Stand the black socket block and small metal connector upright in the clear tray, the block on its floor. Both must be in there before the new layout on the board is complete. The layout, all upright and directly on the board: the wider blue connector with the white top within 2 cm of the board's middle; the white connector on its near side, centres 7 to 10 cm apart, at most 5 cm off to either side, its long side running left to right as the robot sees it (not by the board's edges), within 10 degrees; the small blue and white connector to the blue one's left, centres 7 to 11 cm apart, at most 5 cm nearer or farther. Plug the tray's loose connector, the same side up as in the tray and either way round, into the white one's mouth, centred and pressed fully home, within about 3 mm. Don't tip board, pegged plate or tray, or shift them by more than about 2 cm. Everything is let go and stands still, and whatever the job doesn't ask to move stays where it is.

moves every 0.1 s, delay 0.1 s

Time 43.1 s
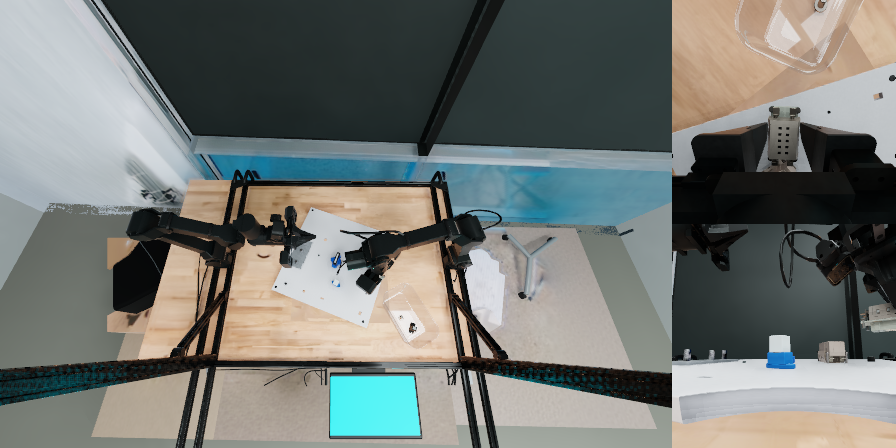C565 R542730307512599489431501427033

R470499528499546500490
R472499525499542500490
R475499523499539500490
R482500517499527501490
R489500511499517501490
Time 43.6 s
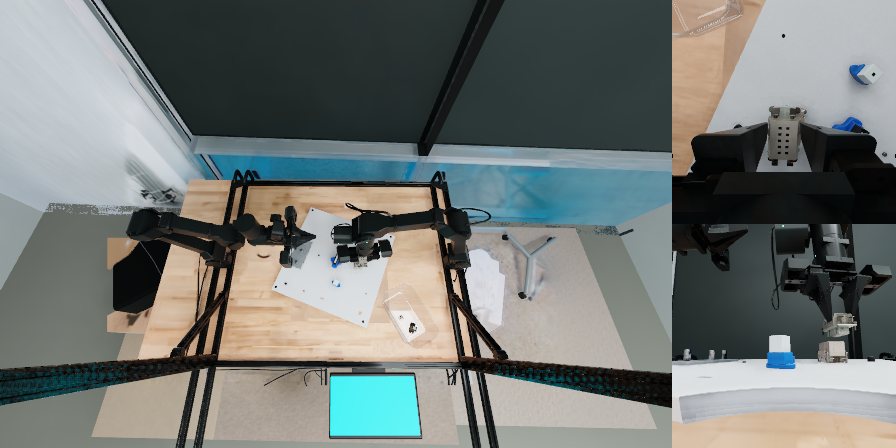C565 R529730320502599484400501492033

R495500504500507500490
R498499501
hold
hold
hold
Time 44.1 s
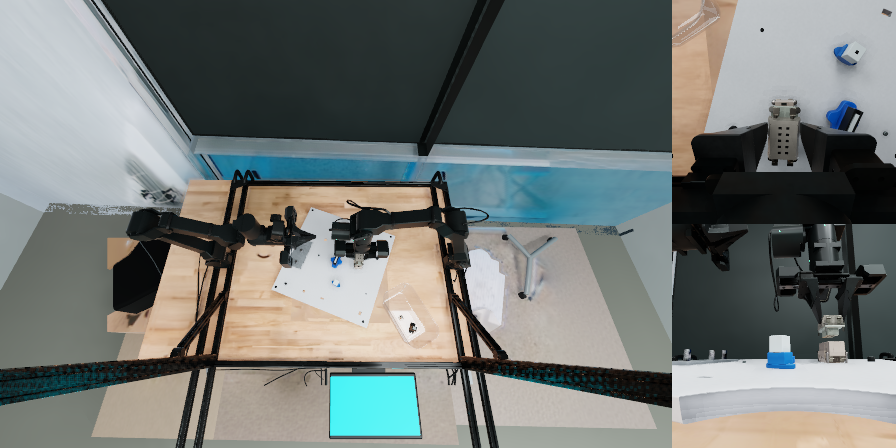C565 R527730321500599483400500503033

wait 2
R499502500500497500490
R499504499500495500490
R499504499500496501490
R500504499
R500506500
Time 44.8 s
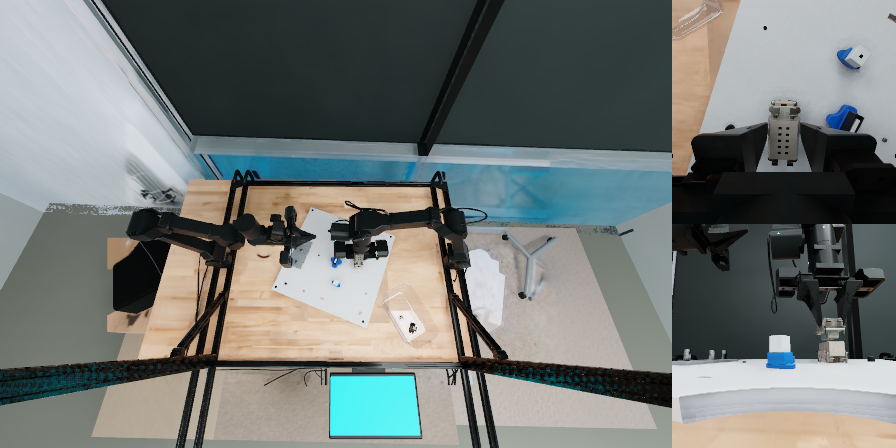C565 R526731321500599483400500497033

R500505500
R500504500
R500505500
R500506500
R500507500
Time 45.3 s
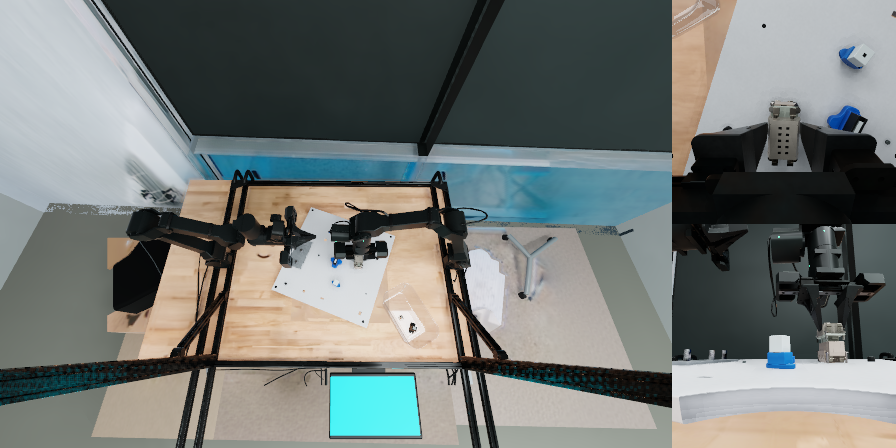C565 R526734321500599483400500497033

R500505500
R500505500
R500505500
R501506500
R501506500
